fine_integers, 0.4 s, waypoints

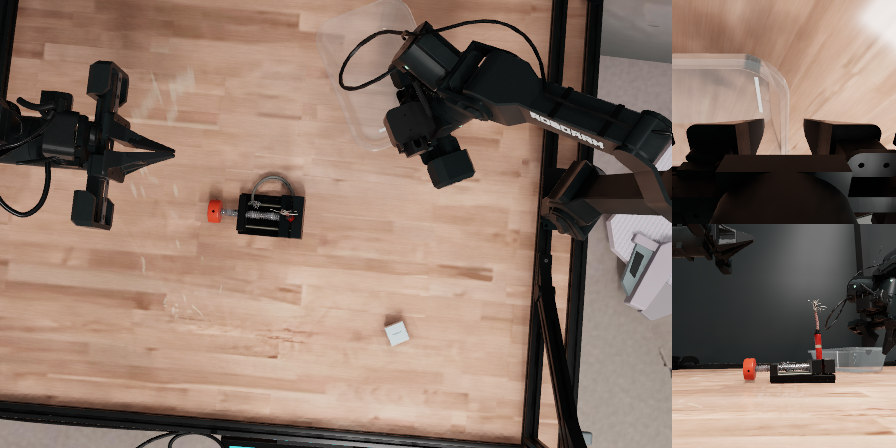R 249 -85 53, 36 16 -92, -44 90 -1, 40. Camera 335 129 1054, 1 -7 -100, -100 -9 0
24887,-8526,5345,-6208,26661,1091,4021

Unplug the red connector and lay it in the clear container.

24674,-8702,7892,-5618,25943,1005,4132
